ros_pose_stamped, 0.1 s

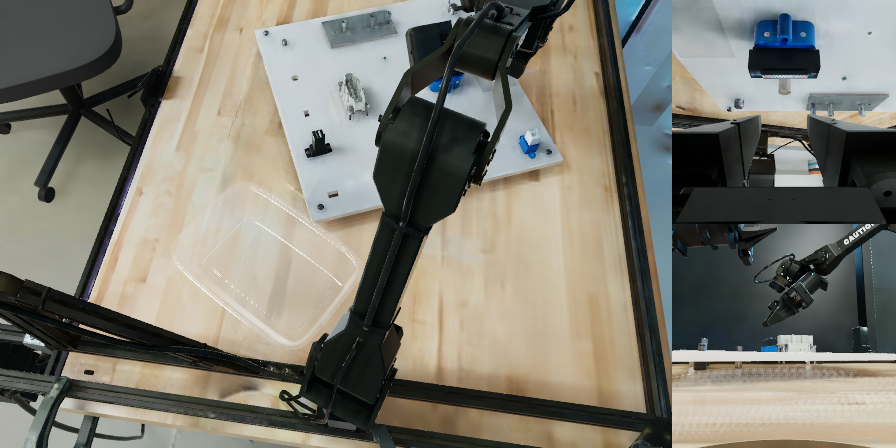R 507 -93 114, 65 28 -70, -40 92 0, 36. Camera -122 -7 692, 47 7 -88, 14 -99 0
pose: {position: {x: 0.5074, y: -0.0931, z: 0.1141}, orientation: {x: -0.188, y: 0.904, z: 0.079, w: 0.376}}
gripper: {position: 0.0360}

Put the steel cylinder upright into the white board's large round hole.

finished: true
